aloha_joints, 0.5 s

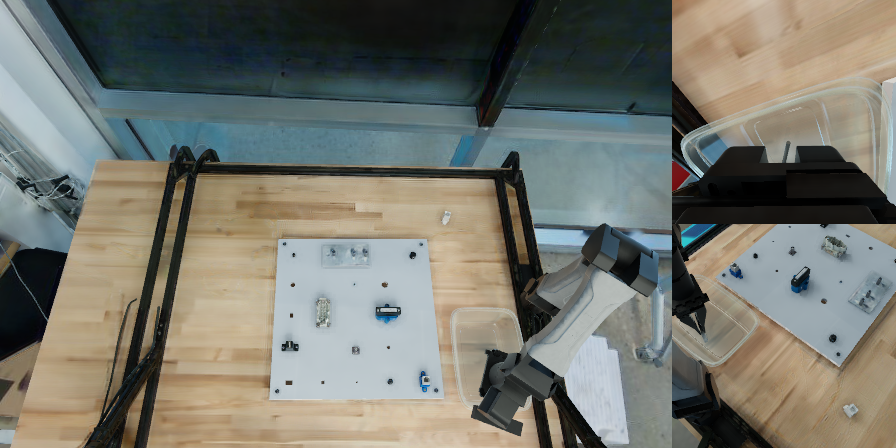R joints 54 91 51 -57 -1 -17, 116 140 29, -7 -8 -99, 94 -34 -4, 6. Camera 499 298 1039, -1 -44 -90, -100 -1 2
[0.939, 1.587, 0.895, -0.992, -0.010, -0.289, 0.09]

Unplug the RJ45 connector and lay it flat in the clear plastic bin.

[0.962, 1.577, 0.874, -0.970, 0.031, -0.295, 0.00]
